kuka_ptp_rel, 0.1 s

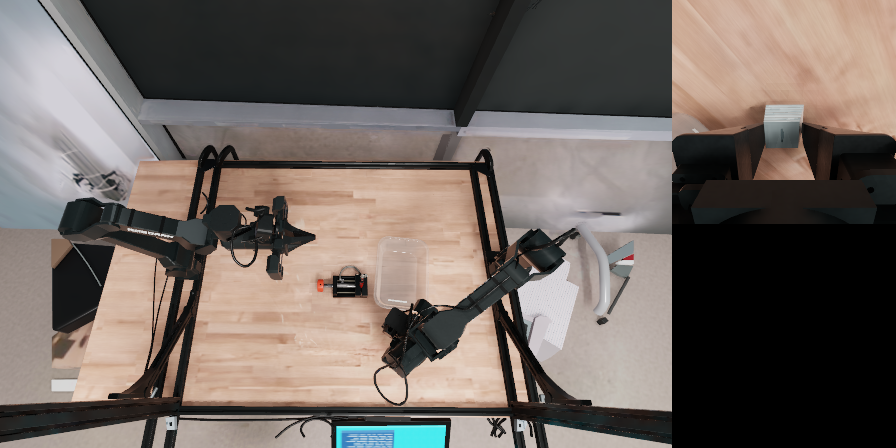R joints 38 109 72 -48 13 72, 308 187 41, 21 -14 -97, 58 82 0, 29. Camera 485 321 1042, 0 -42 -91, -100 -1 1

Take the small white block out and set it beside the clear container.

PTP_REL {A1 0.03, A2 0.23, A3 -0.38, A4 0.60, A5 0.00, A6 0.03}
GRIP(0.0)
